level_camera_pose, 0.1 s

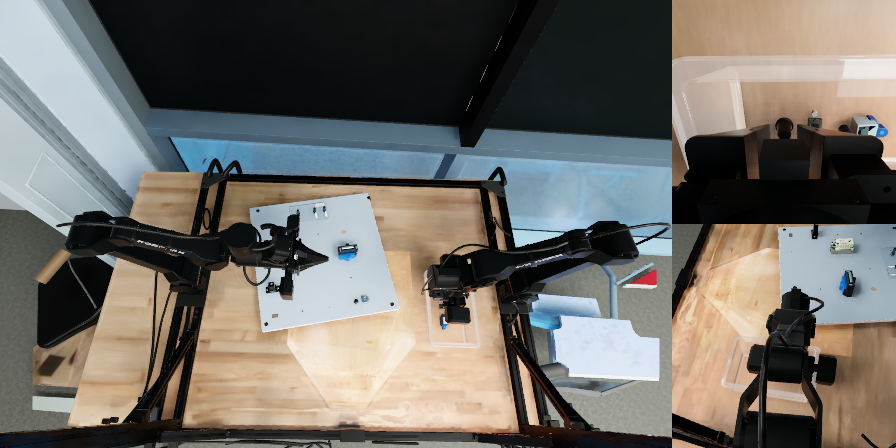R 343 1035 285, -10 99 0, -4 0 -100, 22. Camera 1057, 3 90 44, 100 -3 0
R586759321490599500496500400022

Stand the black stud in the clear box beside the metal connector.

R586752321490600500496500400022
